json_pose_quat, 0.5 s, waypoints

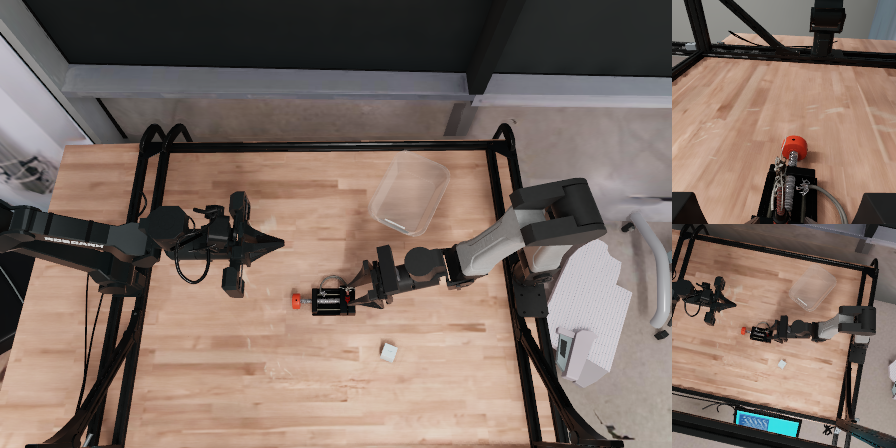R 409 56 67, 95 13 -30, 14 -99 0, 34. Camera 450 315 1068, -1 -40 -92, -100 1 0
{"arm": {"position": [0.409, 0.056, 0.067], "rotation": [0.040, -0.804, -0.056, -0.591], "gripper": 0.034}}

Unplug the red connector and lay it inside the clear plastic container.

{"arm": {"position": [0.415, 0.056, 0.073], "rotation": [0.039, -0.797, -0.057, -0.601]}}
